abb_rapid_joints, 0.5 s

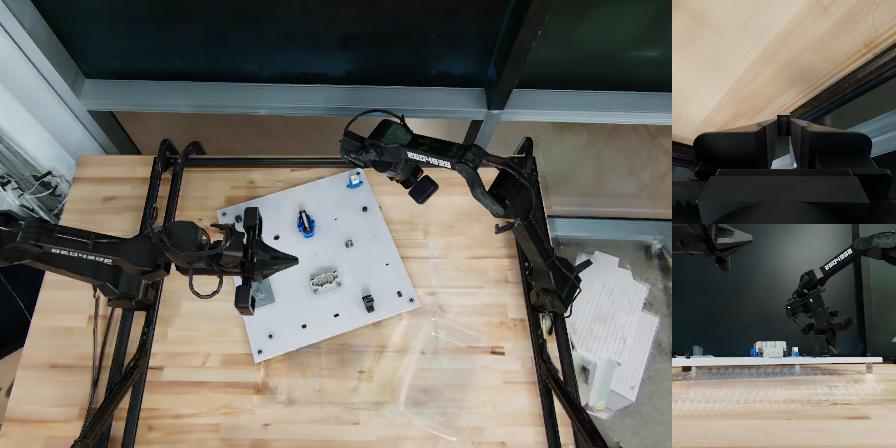R joints -33 133 110 -78 32 110, 291 -299 73, -42 -35 -84, 64 -77 0, 10. Camera 451 293 1053, 2 -42 -91, -100 -1 -1
MoveAbsJ [-33.5,132.6,109.9,-78.0,31.5,110.0], vmax, fine, tool0;
g_MoveTo 9.8;

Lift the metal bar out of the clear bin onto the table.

MoveAbsJ [-34.0,133.3,107.4,-74.8,31.9,109.6], vmax, fine, tool0;
g_MoveTo 6.2;
